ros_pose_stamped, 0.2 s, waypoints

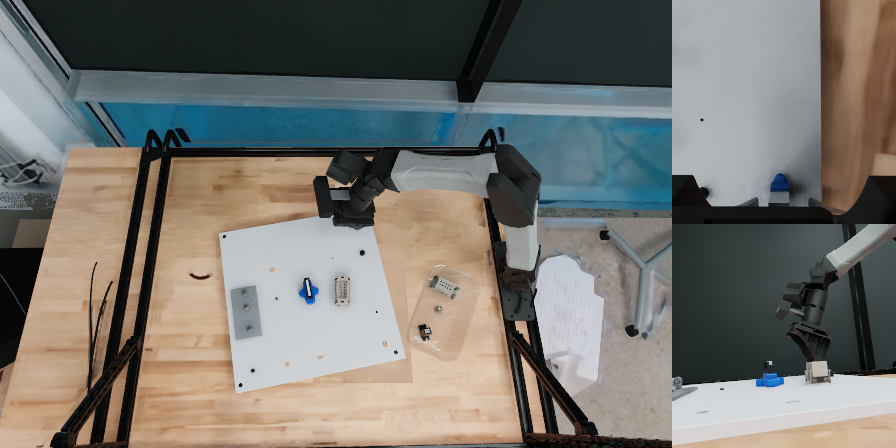R 382 -144 60, 34 6 -94, 18 -98 0, 44. Camera 462 314 1072, -2 -40 -92, -100 1 2
pose: {position: {x: 0.3825, y: -0.1442, z: 0.0603}, orientation: {x: -0.981, y: -0.087, z: -0.172, w: 0.017}}
gripper: {position: 0.0444}

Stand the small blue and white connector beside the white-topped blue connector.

pose: {position: {x: 0.3847, y: -0.1412, z: 0.0589}, orientation: {x: -0.981, y: -0.094, z: -0.169, w: 0.019}}
gripper: {position: 0.0452}
